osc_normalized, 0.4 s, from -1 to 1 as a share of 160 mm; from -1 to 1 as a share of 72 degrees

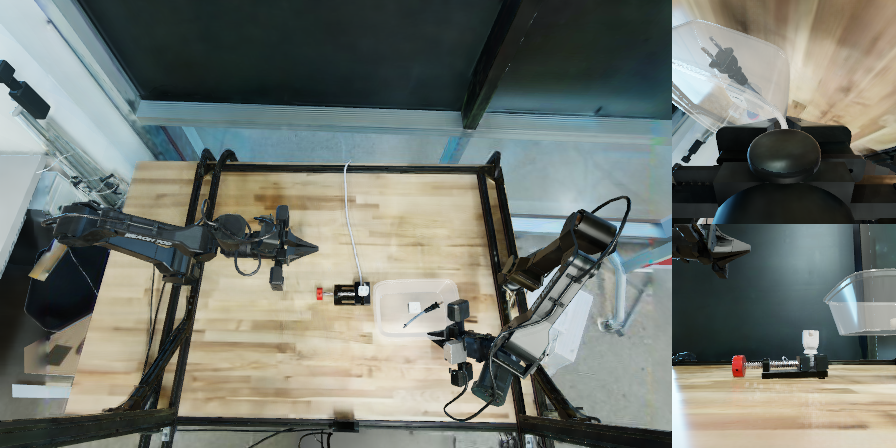R 252 168 104, 68 -27 -68, -8 89 -44, 3. Camera 482 298 1030, 1 -42 -91, -100 -2 0

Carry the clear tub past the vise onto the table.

[0.134, 0.130, 0.028, -0.002, 0.000, 0.036, 1.00]
